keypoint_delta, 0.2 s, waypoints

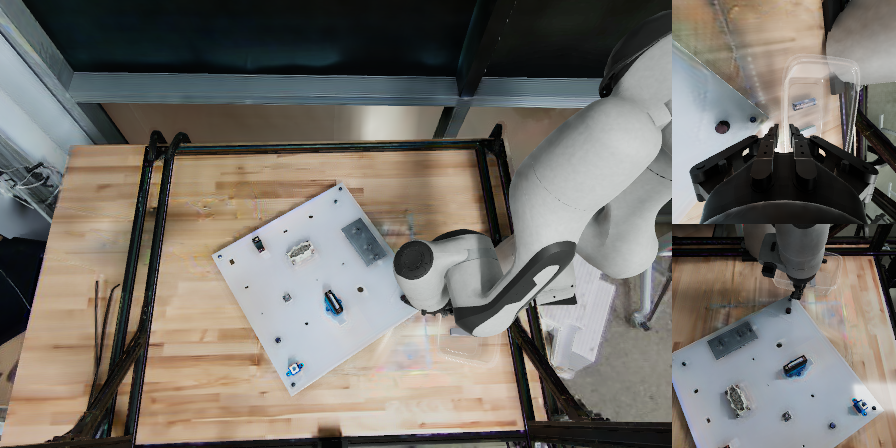R 255 1009 222, 34 94 -5, 91 -35 -22, 17. Camera 1062, 2 92 40, 100 -2 0

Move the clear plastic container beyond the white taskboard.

R501501500503498498495501500
